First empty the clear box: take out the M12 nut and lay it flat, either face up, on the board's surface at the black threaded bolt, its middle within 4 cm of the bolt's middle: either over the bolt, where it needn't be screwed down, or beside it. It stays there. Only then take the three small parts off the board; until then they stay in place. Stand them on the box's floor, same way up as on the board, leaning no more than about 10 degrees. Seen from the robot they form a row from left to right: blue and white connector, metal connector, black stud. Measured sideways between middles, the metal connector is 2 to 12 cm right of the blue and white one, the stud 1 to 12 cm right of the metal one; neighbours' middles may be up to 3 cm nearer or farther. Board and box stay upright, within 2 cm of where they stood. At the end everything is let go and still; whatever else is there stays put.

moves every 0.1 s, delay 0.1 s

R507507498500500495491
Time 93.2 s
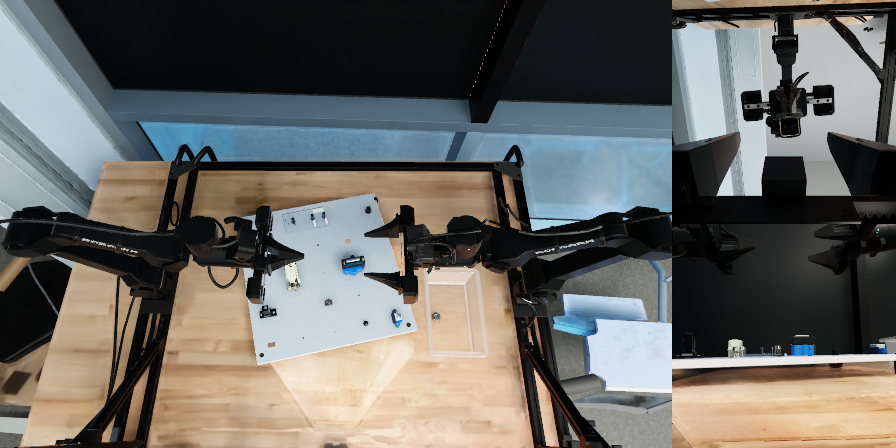C565 R511698329401513503496497400080

R514515495500500491491
R528530490501500481484
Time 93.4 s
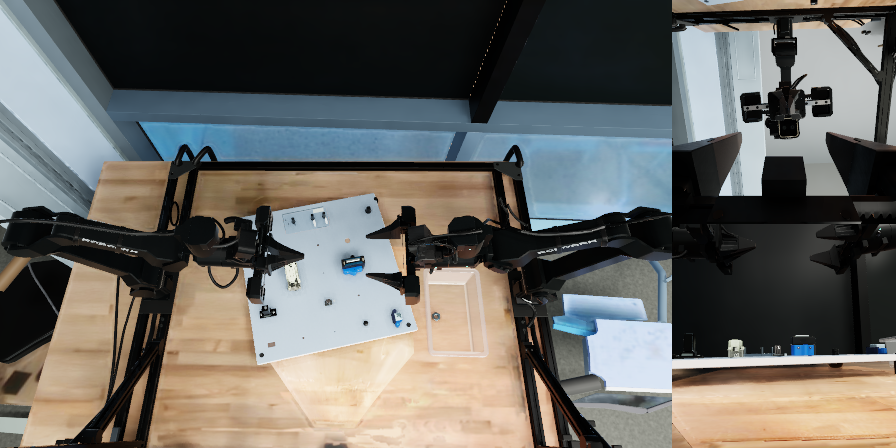C565 R512700328401517503497497400075

R538543487501499473489
R547549485501499468484
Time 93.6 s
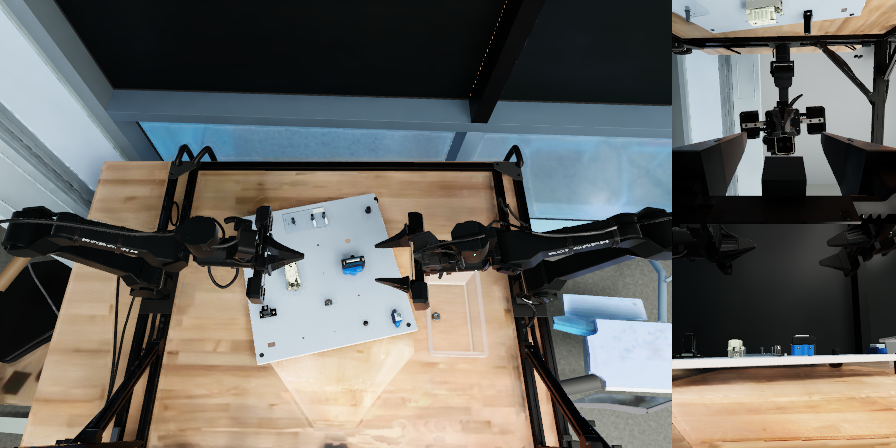C565 R519706325405531502497498400065

R549551484500500467489
R551552483500500466484
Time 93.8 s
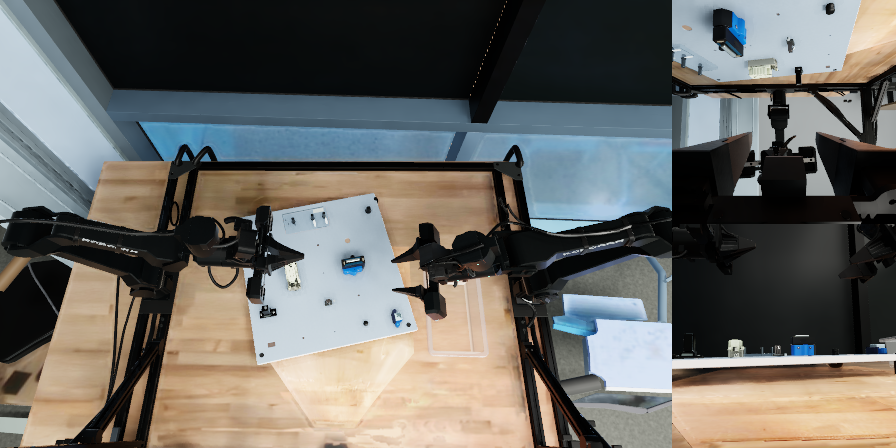C565 R529716322414552501497498400056

R551553483501499466490
R550553483501499467494
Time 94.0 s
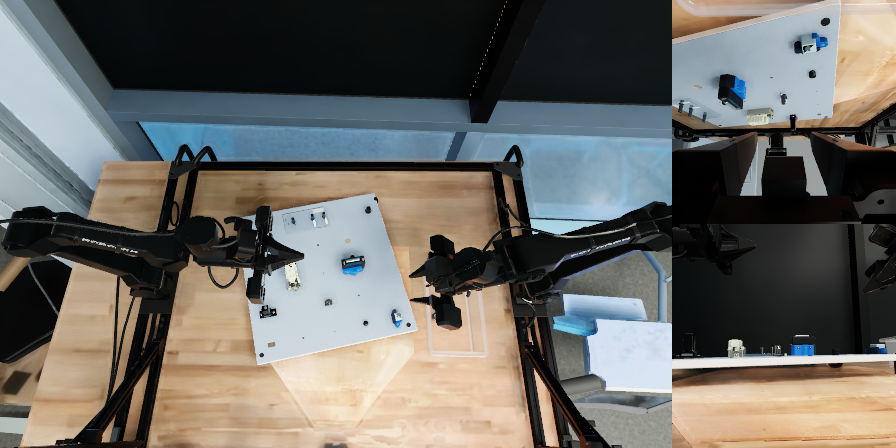C565 R537724319425566501497498400048

R549554484501499467500
R535552489501499475500
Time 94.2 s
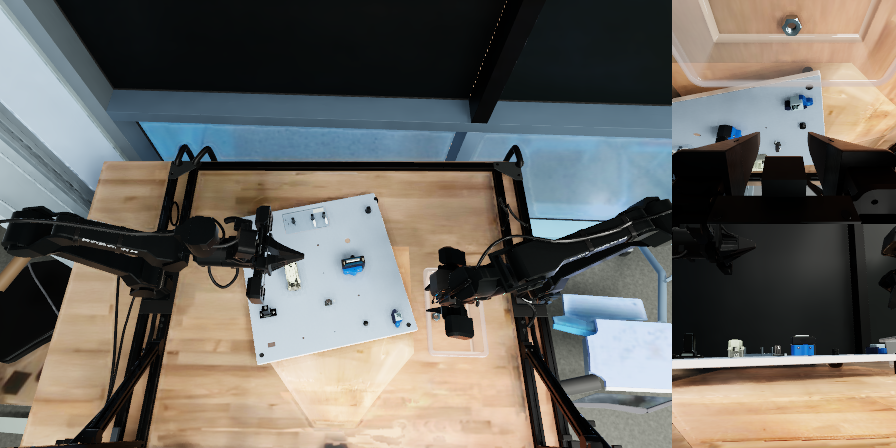C565 R547734315442581501498499400043

R521549493500500484500
R508534496500500493500
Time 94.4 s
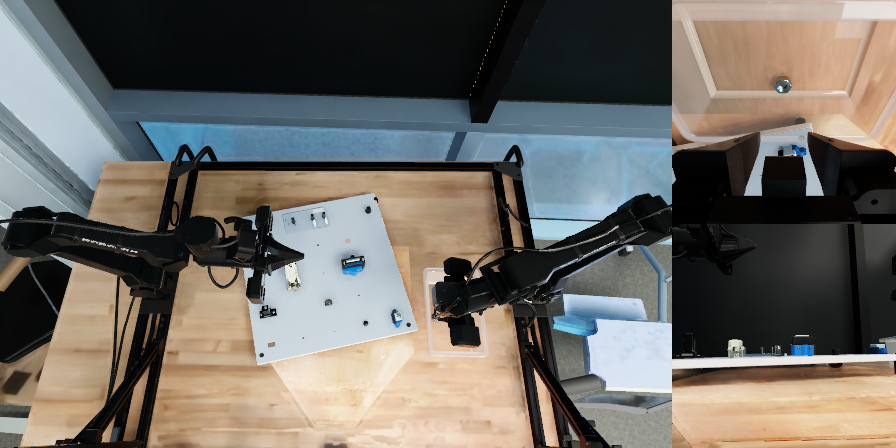C565 R556746312461592500498500400043

R503521499500500497500
R500508500
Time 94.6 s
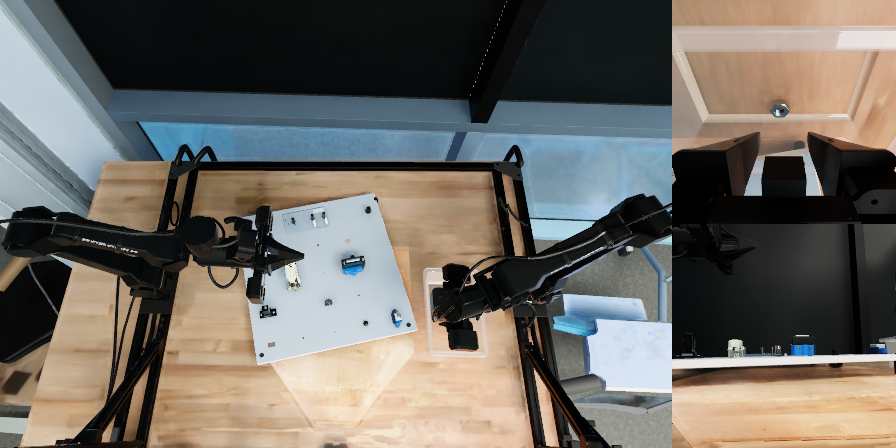C565 R558752311465594500497499400043

R500503500
hold
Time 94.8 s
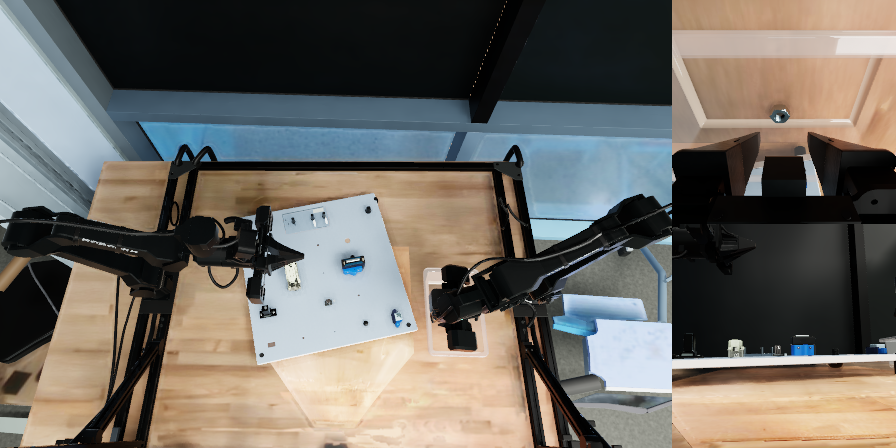C565 R558754311465594500498499400043

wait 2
R500505501500500495500
R500509501501500491500
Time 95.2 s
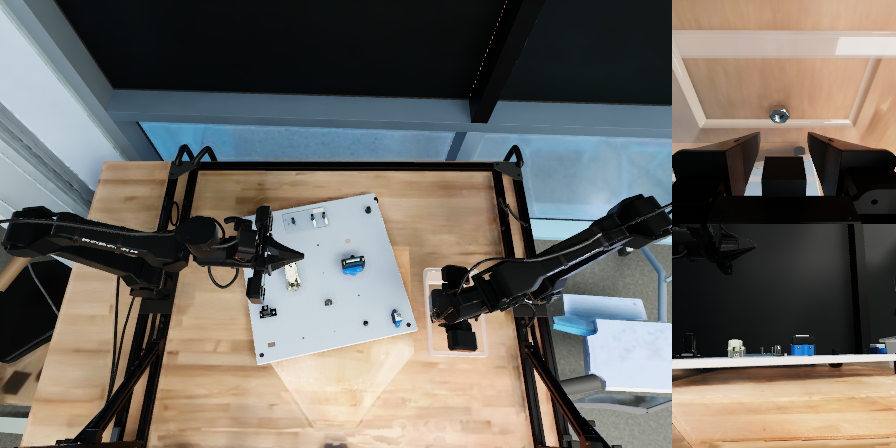C565 R558754312466594500497499400043

R499512502501500488500
R500514501501499487500
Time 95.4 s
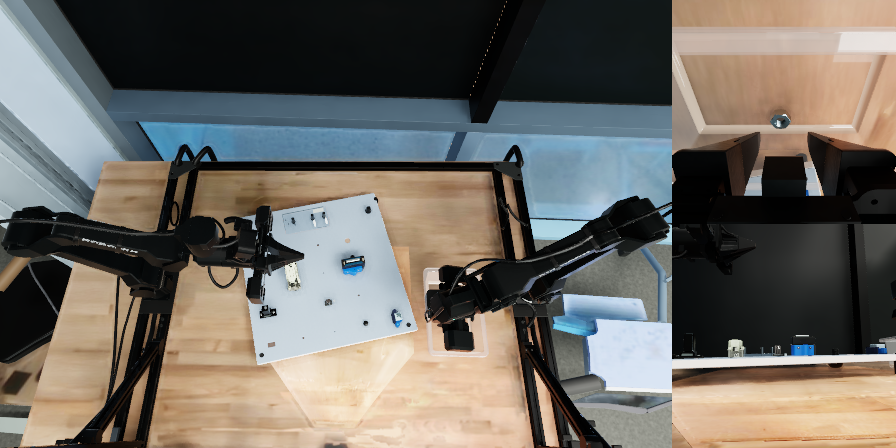C565 R558756312473596501497500400043

R499512501500499490500
R500511501500500493500
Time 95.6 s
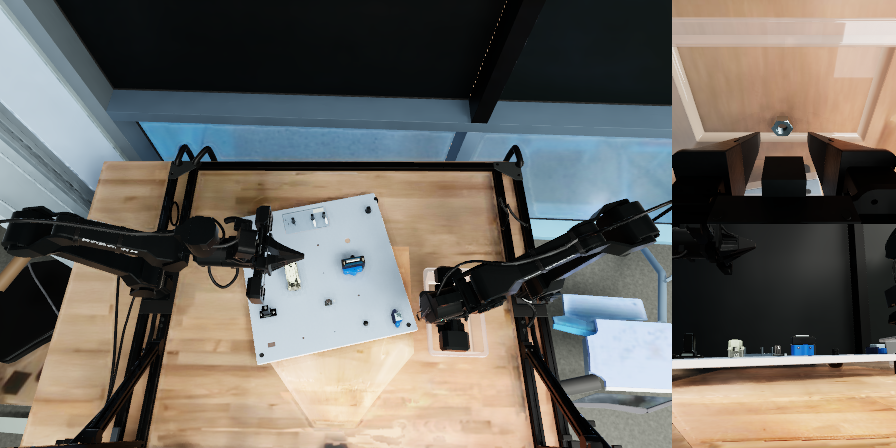C565 R557758312479598501497500400043

R500509501500500497500
R500507500
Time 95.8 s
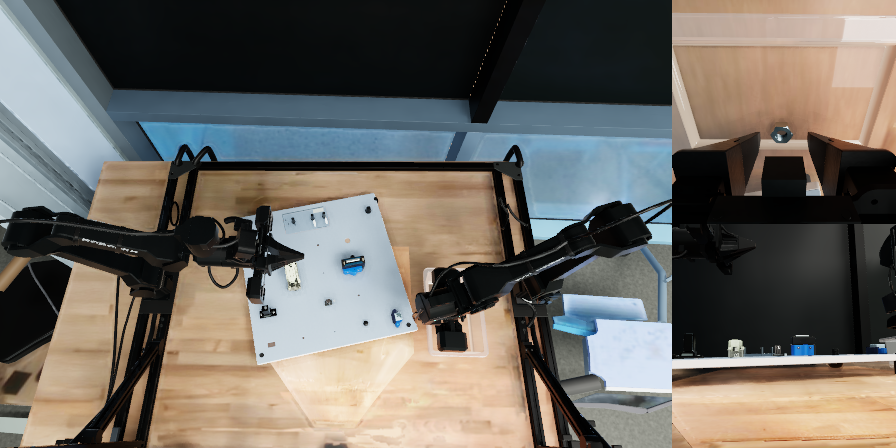C565 R558760312485599500498500400043

R500503500500500500460
R500501500500500499460
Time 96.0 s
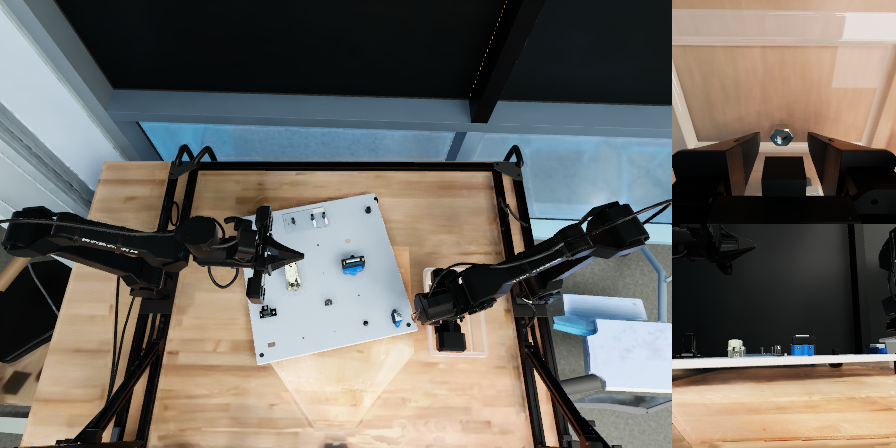C565 R557762312485599500498500400036

R500500500500500500471
R500500500500500500480
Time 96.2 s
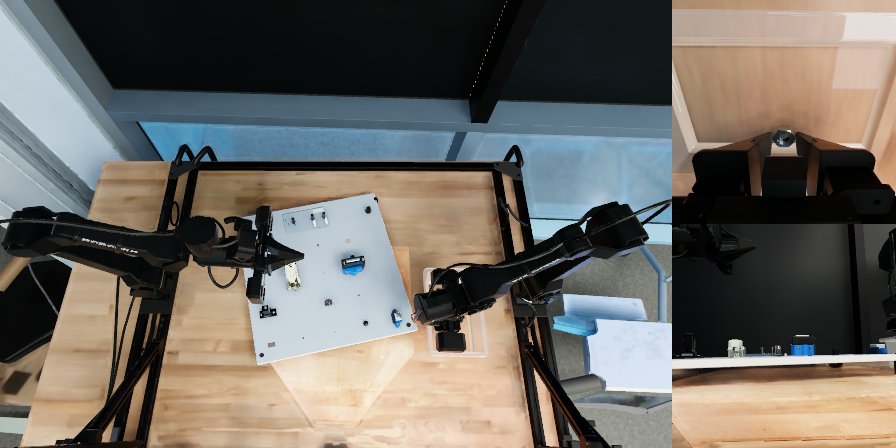C565 R558762312486599500498500400021

R500500501501500500480
R500500500500500500480
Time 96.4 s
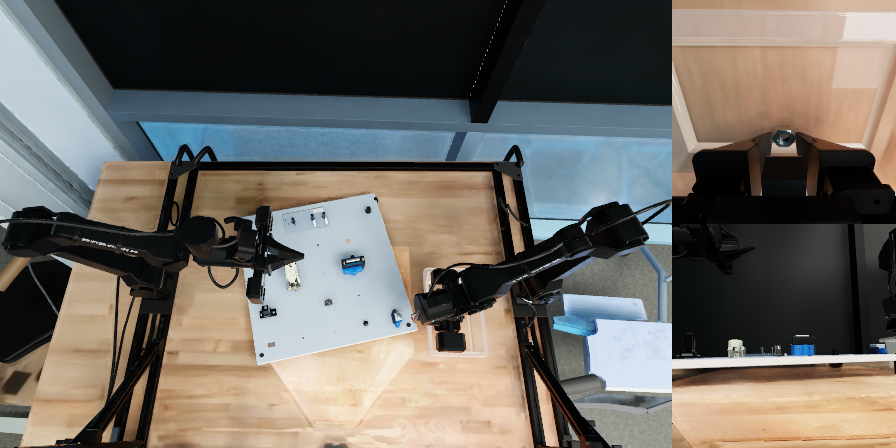C565 R557762312485599500498500400021

R500494500
R501489500
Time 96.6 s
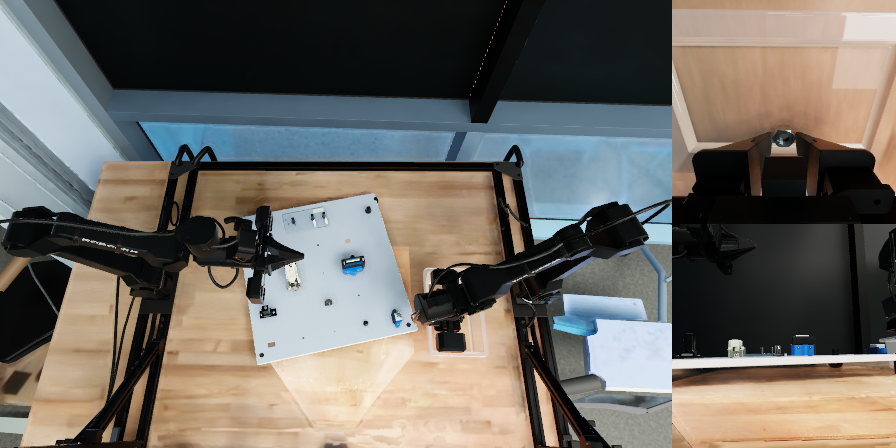C565 R558761312486599500498500400021

R500480500
R499474501
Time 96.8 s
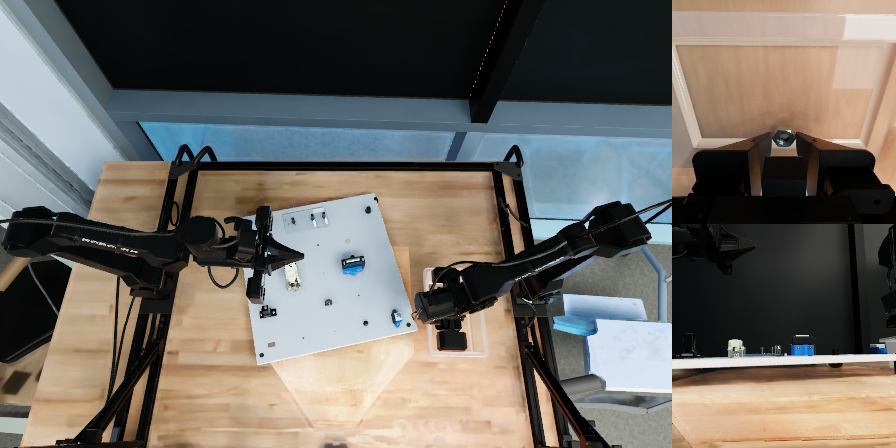C565 R558759312486599500498500400021

R500482501
R500494500
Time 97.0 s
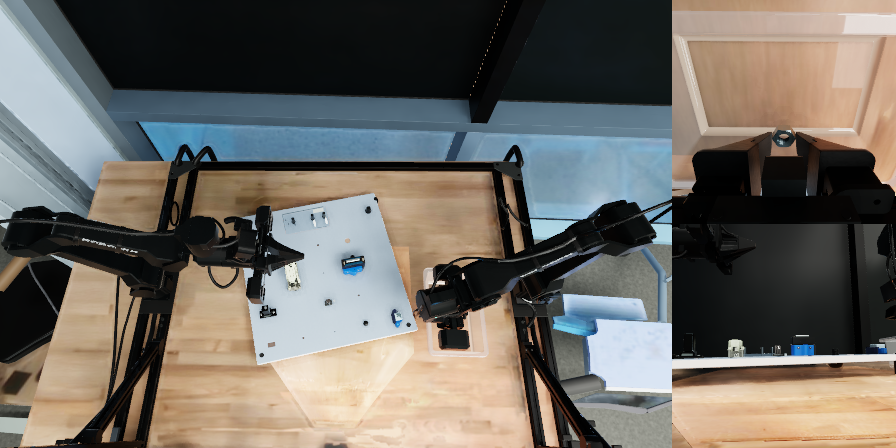C565 R558755312486599500498500400021

hold
hold
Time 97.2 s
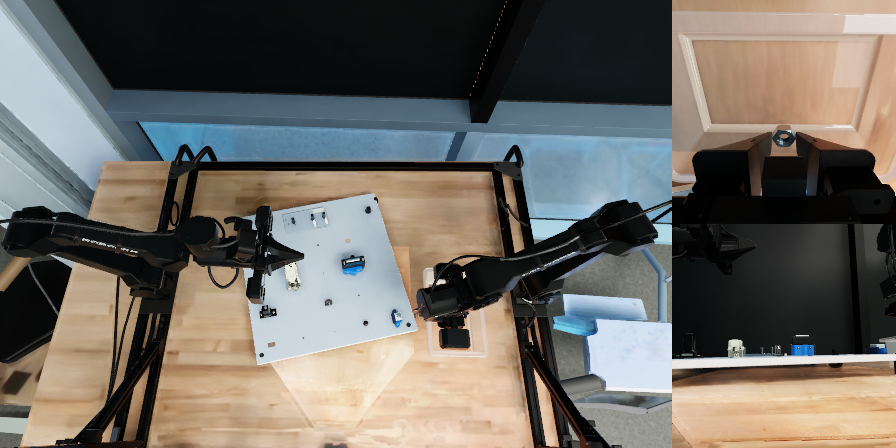C565 R558753312485599500498500400021

hold
R500491500
R500482500
R495469500
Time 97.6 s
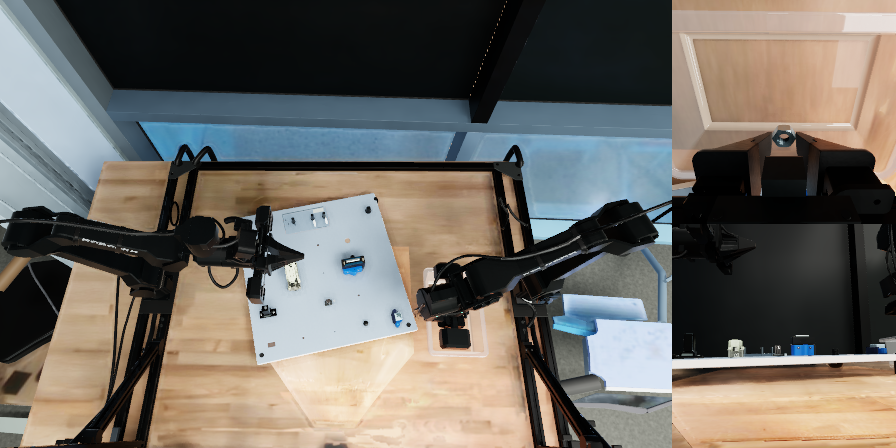C565 R558751312486599500498500400021

R492461499
R477471496
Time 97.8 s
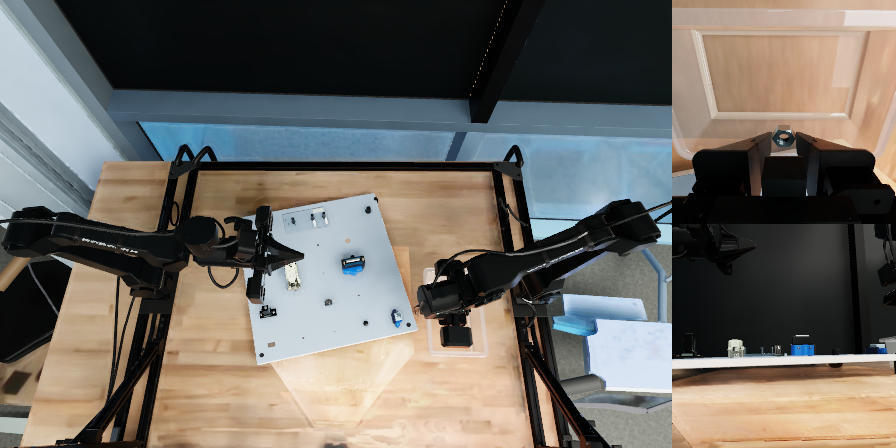C565 R556745312486599500498500400021

R465486495
R450504494
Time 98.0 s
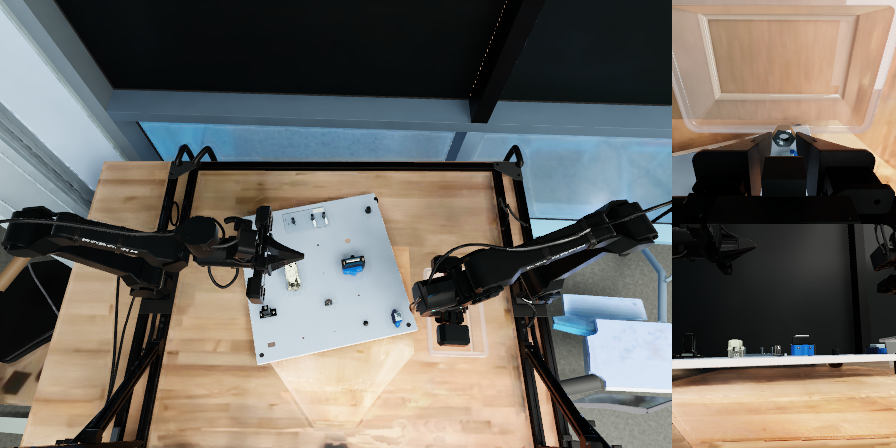C565 R552740312486599500498500400021

R442514492
R442518492
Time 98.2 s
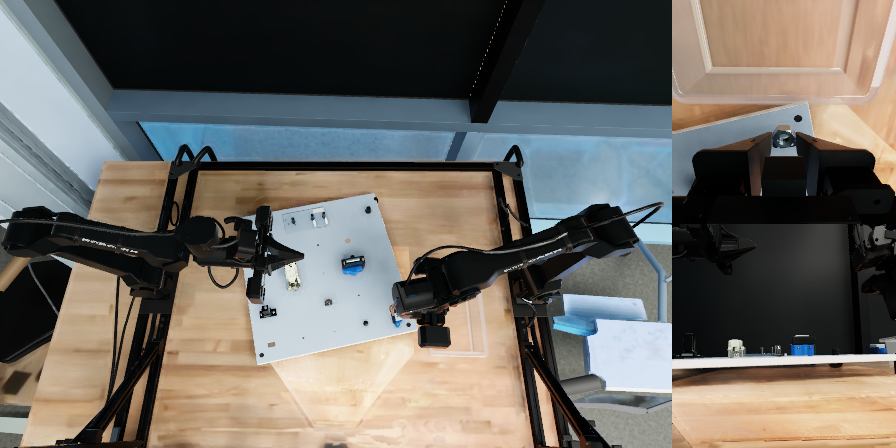C565 R544740311486599500498500400021

R446517492
R462517495
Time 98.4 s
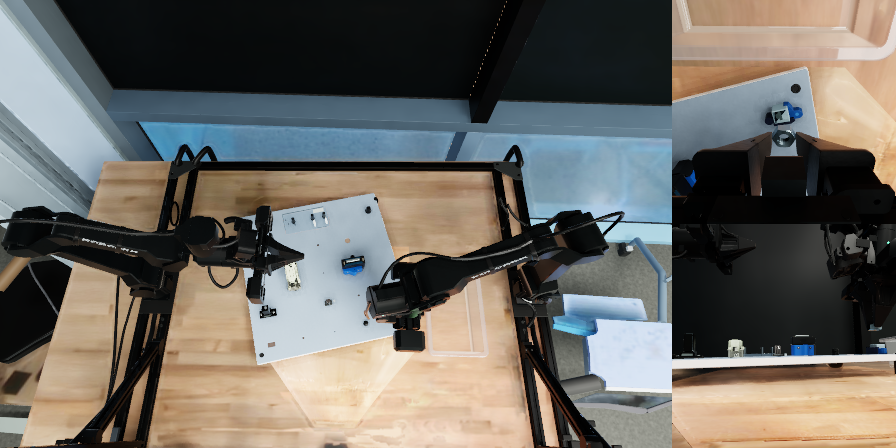C565 R530745309486599500498500400021

R475516496
R489514498
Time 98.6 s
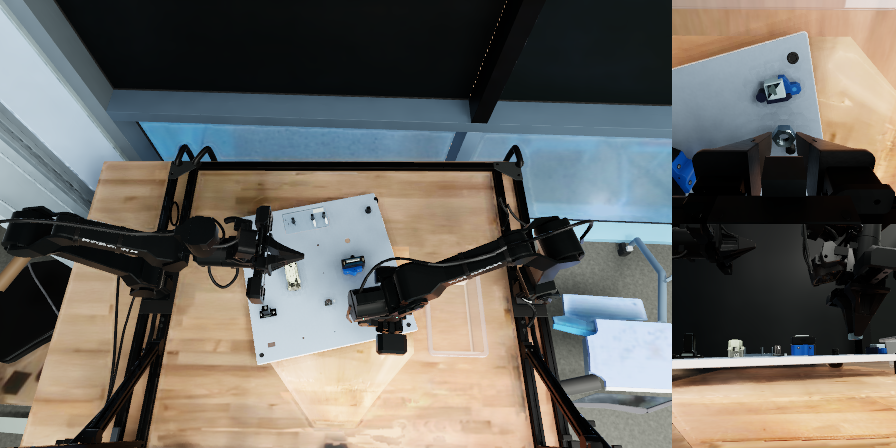C565 R523749309486599500498500400021

R495512499
R499509501
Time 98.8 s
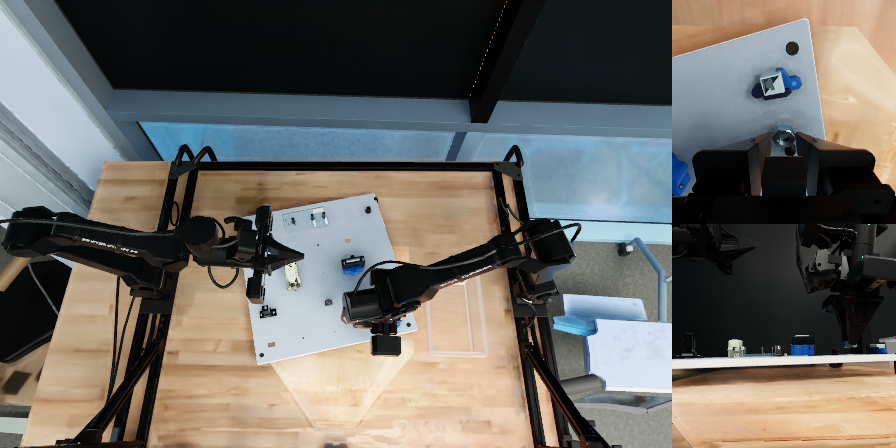C565 R521751309486599500498500400021

R500507500
R500503500500501500514
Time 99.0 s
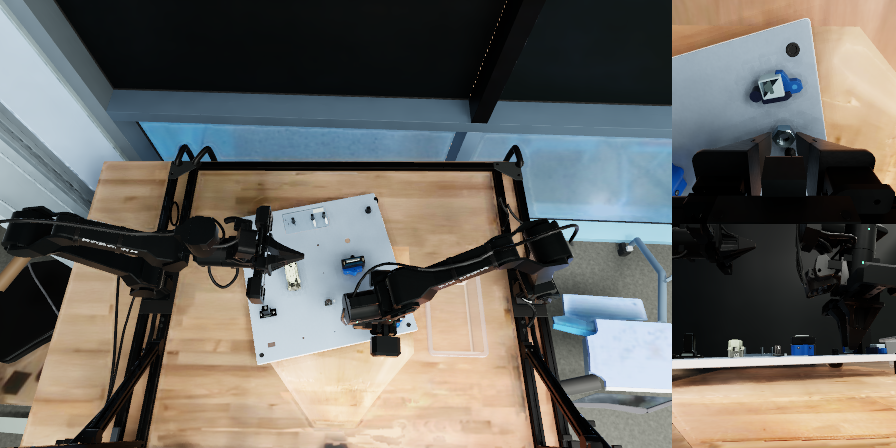C565 R521753309486599500498500400021

R500502500500501500511
R499501501500500500509
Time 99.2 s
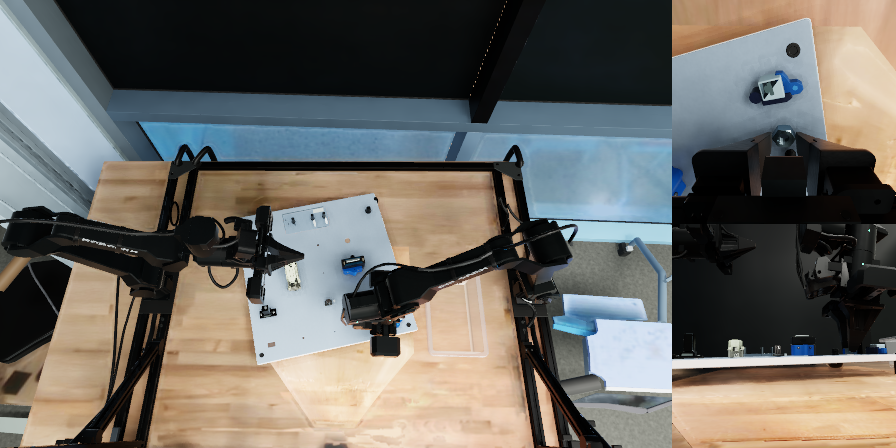C565 R521754309486599500498500400026

hold
hold
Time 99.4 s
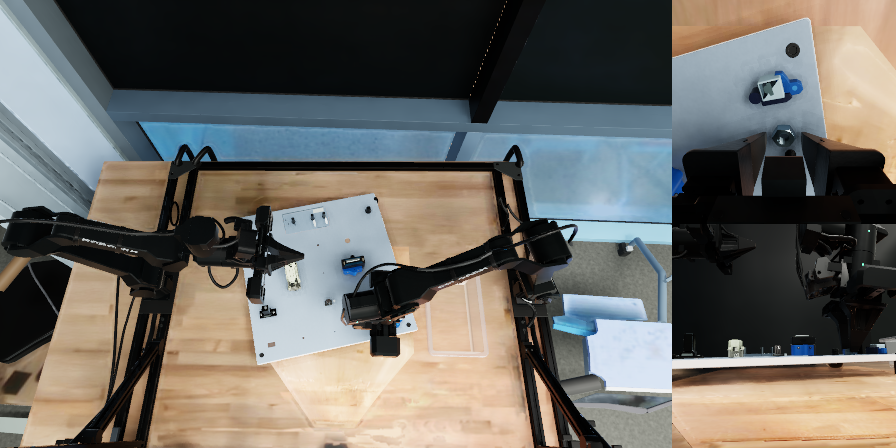C565 R521754309486599500498500400031

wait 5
R508497501501497499516
R516493502501494498516
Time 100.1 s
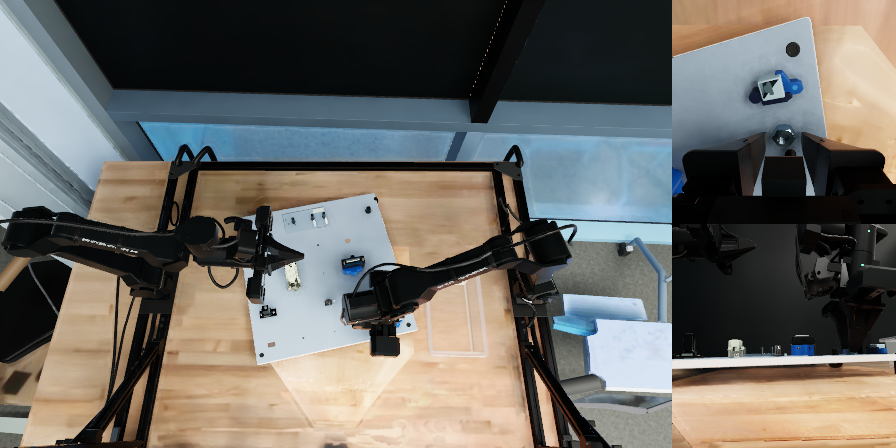C565 R521754309486599500498500400034

R526488504501489496525
R532486505501486495517
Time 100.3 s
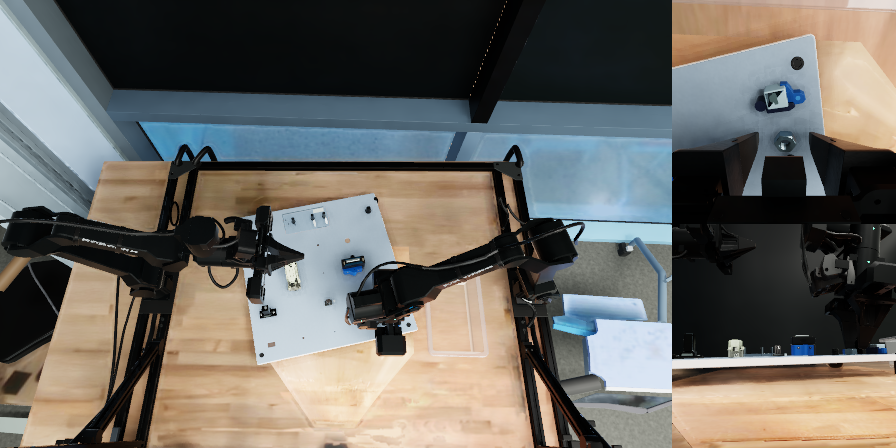C565 R525752309488599500503501400049

R526489504501489496510
R517493502500493498500
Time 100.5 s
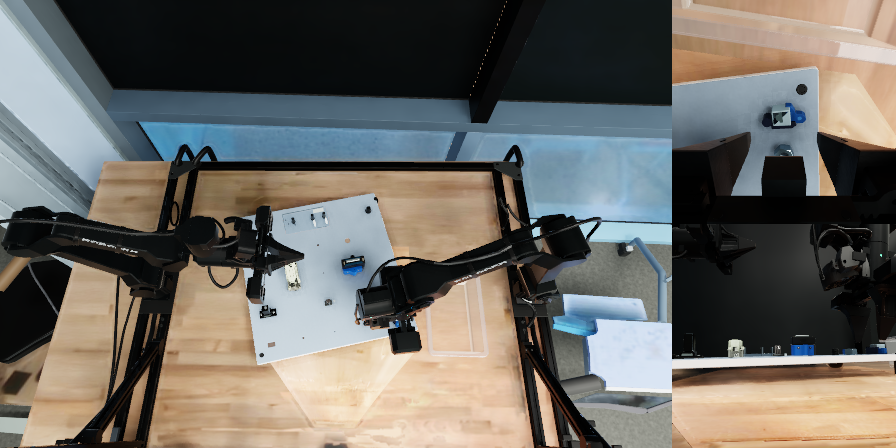C565 R531749310492600500513501401061

R507497501
R502499500
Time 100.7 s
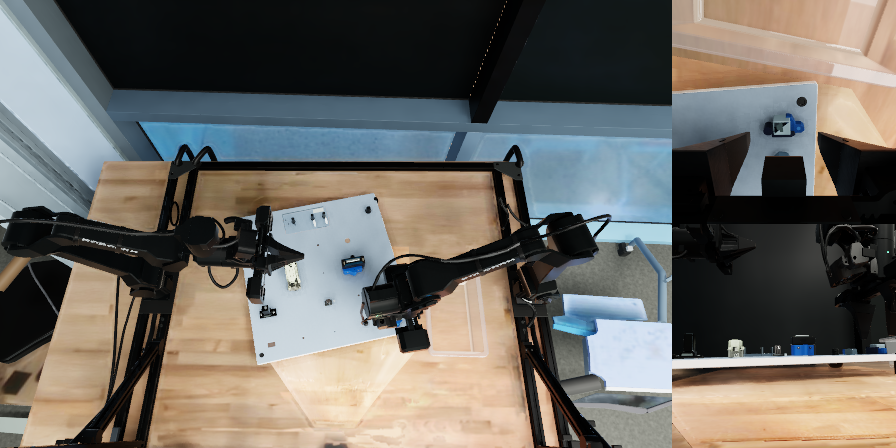C565 R534748310493600499516500401062

hold
hold
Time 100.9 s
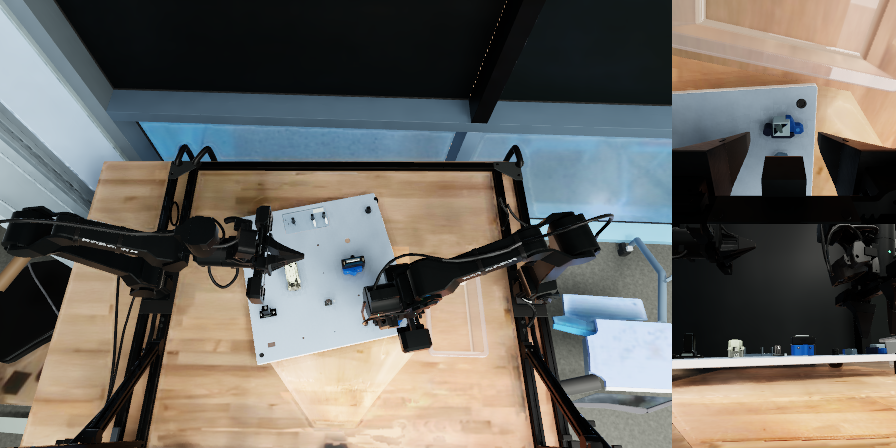C565 R534748310493600499517500402062

hold
R499506500
R498512500
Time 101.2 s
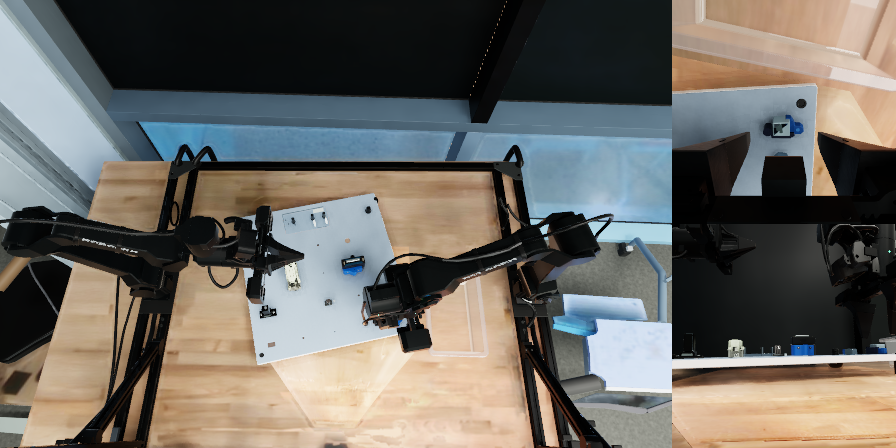C565 R534748310493600499517500402062

R498514500
R498512500
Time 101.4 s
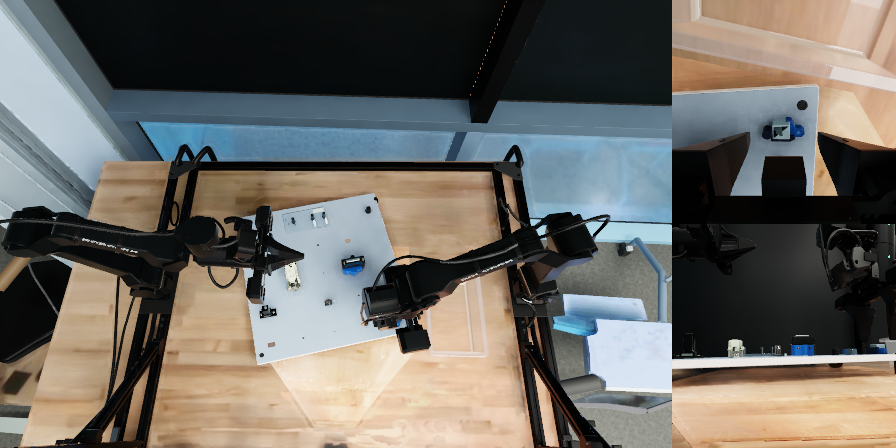C565 R533751310492600499517500402062

R499509500
R500507500
